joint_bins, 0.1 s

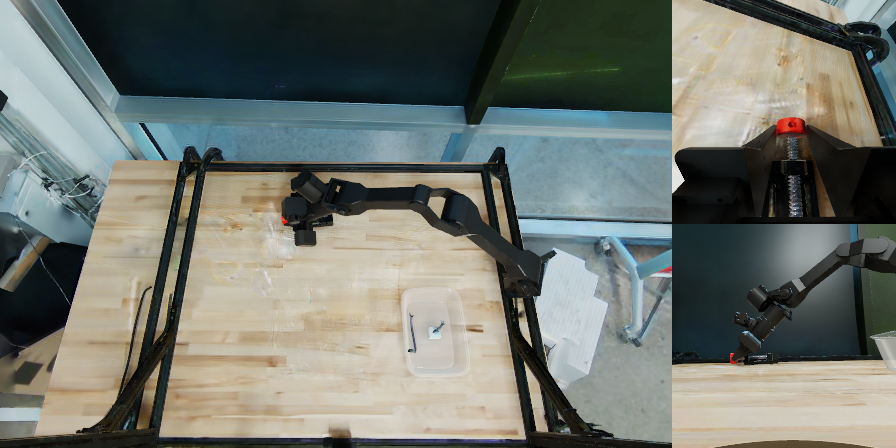R joints -19 145 112 -13 -8 -27, 613 -188 29, 70 -10 -71, 10 -97 23, 33. Camera 476 306 1034, 0 -43 -90, -100 -1 0

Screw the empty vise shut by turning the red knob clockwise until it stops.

130 127 125 132 135 124 83
